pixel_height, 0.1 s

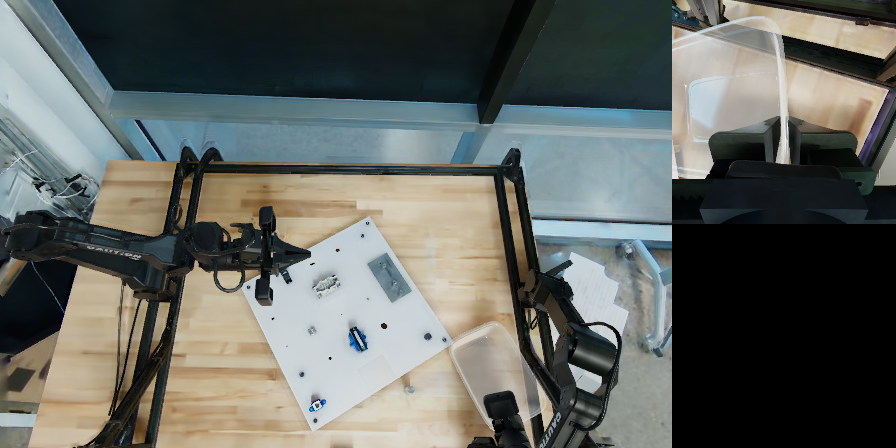R 372 1020 -11, 26 86 44, 32 36 -88, 4. Camera 1062, 0 91 41, 100 0 0

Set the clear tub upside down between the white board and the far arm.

R508422041500500500496
